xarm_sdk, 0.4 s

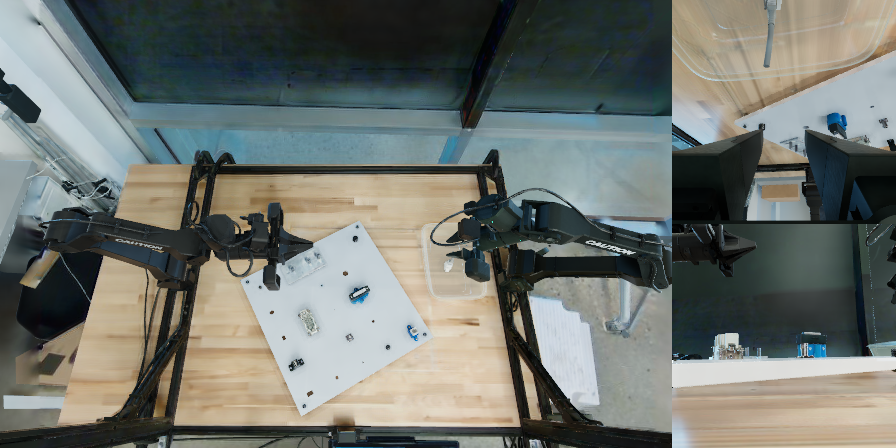R 199 -39 167, 59 -6 -80, 12 99 1, 33. Camera 478 300 1034, 1 -42 -91, -100 -1 0
arm.set_servo_cartesian([199.3, -39.0, 166.8, 179.0, 36.6, 172.5])
arm.set_gripper_position(350)

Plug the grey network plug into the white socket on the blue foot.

arm.set_servo_cartesian([178.9, -41.7, 149.1, 179.7, 30.3, 172.0])
arm.set_gripper_position(339)
